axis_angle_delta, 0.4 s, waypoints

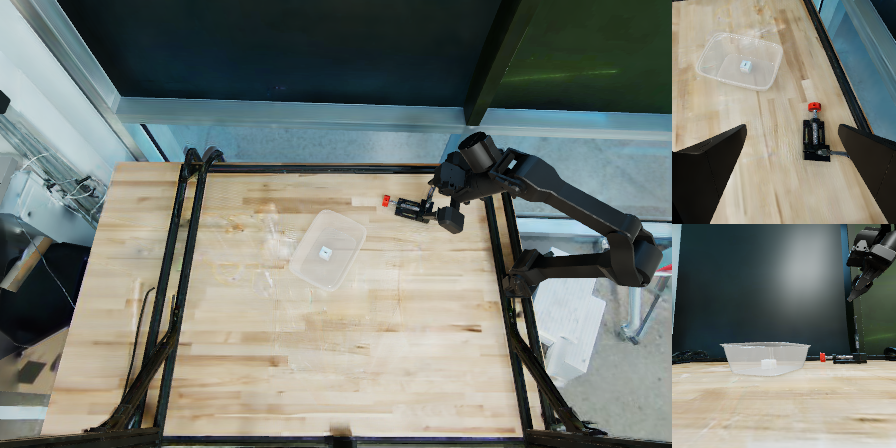R 256 -154 217, 60 -16 -78, -22 -97 2, 86. Camera 480 303 1055, 0 -42 -91, -100 -1 0

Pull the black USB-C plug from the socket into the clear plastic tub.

position: -7.5 -4.5 -4.8; rotation: 0.42 0.19 -0.89 8.5
